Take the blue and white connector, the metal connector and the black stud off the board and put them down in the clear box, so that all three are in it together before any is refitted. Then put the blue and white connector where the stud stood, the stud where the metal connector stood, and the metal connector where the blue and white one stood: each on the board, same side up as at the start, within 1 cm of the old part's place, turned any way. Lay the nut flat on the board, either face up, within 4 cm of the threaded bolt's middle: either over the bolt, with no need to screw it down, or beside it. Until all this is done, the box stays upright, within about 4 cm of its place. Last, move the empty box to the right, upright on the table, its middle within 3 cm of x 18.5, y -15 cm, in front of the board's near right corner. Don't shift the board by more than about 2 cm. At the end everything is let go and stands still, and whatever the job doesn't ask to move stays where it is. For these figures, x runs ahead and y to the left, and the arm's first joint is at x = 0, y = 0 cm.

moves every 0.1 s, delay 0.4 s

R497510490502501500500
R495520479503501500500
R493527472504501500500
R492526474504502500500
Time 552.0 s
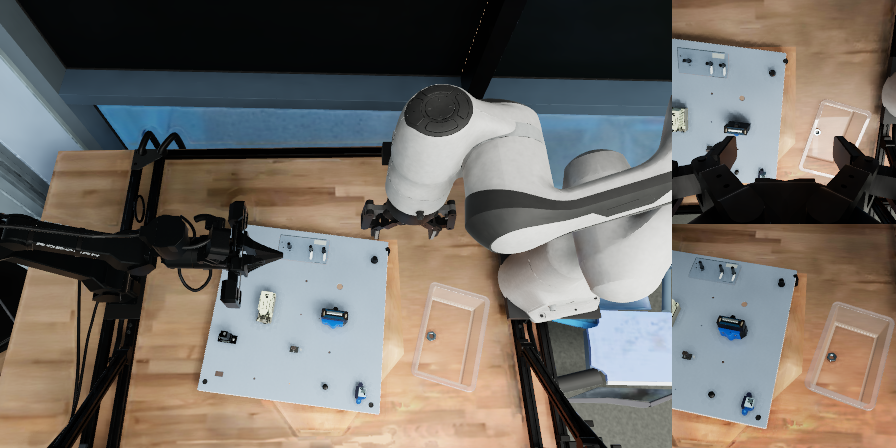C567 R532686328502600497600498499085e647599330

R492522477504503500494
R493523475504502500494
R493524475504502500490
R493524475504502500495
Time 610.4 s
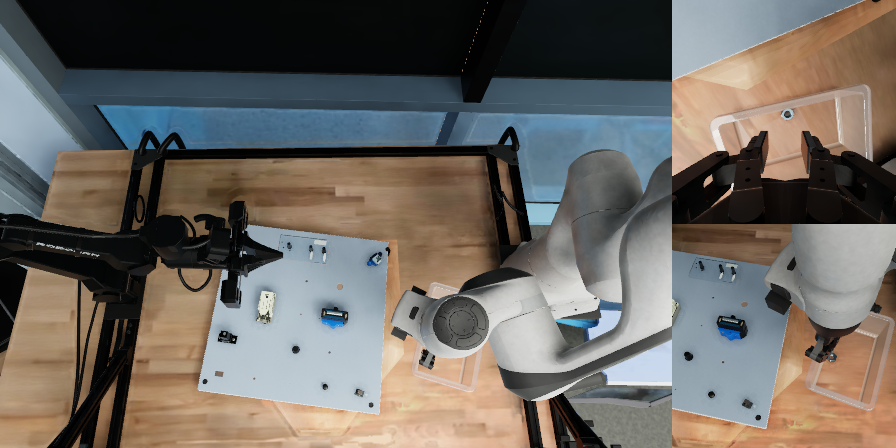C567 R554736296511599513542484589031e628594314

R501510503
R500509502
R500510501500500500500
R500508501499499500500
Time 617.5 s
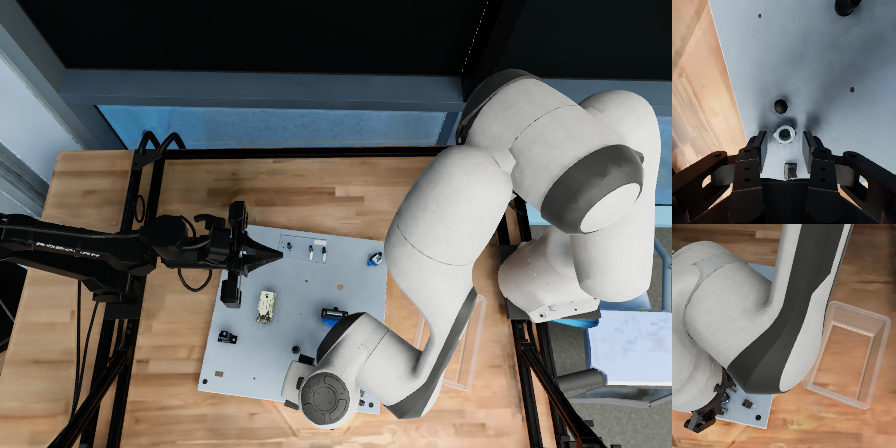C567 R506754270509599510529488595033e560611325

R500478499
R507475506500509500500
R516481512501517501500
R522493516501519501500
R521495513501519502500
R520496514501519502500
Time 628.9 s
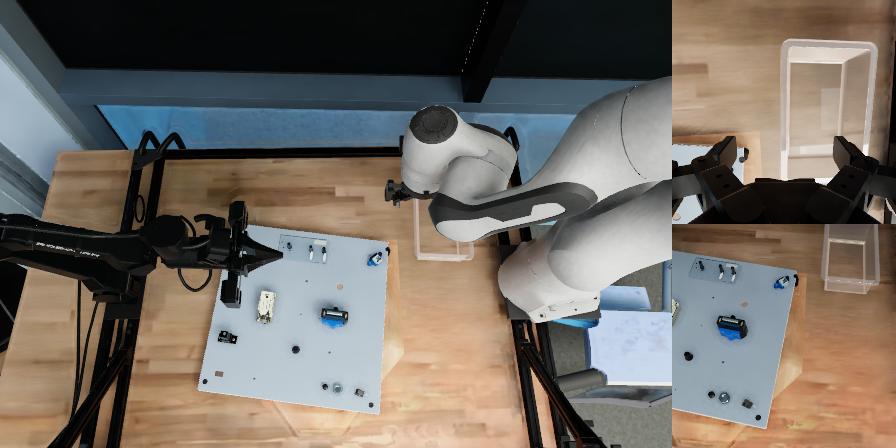C567 R548729364511599508599489497085e621593313

done
